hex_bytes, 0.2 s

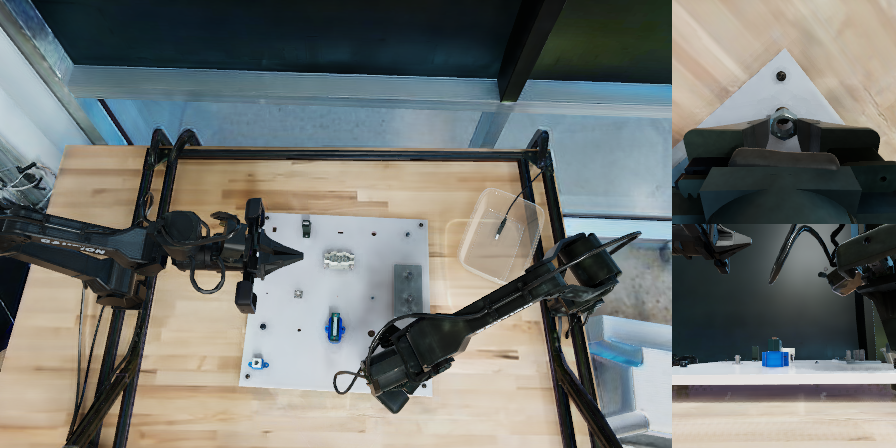R 140 982 146, 0 100 -1, -68 -1 -73, 23. Camera 1042, 0 91 42, 100 0 0

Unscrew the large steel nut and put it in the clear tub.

8007E37F280480281FFFF
